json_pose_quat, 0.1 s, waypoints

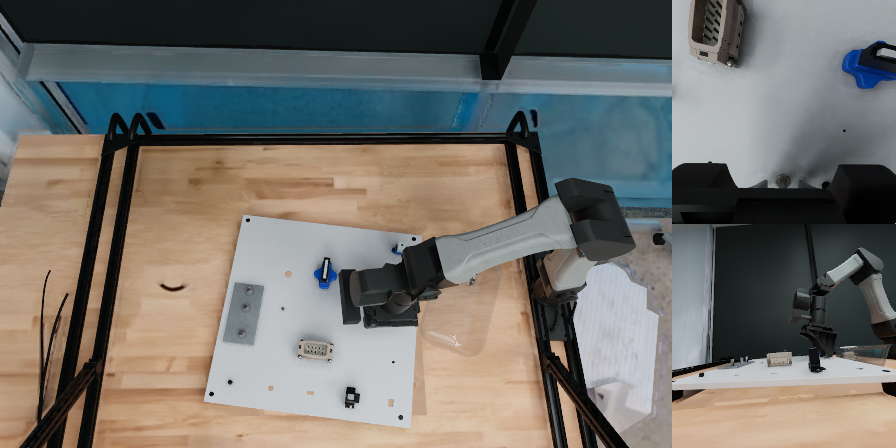R 309 50 48, 21 2 -98, 8 -100 -1, 37. Camera 450 313 1056, -2 -41 -91, -100 1 2
{"arm": {"position": [0.309, 0.050, 0.048], "rotation": [0.008, -0.994, -0.041, -0.105], "gripper": 0.037}}

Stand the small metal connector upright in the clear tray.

{"arm": {"position": [0.309, 0.050, 0.047], "rotation": [0.006, -0.994, -0.041, -0.105], "gripper": 0.006}}
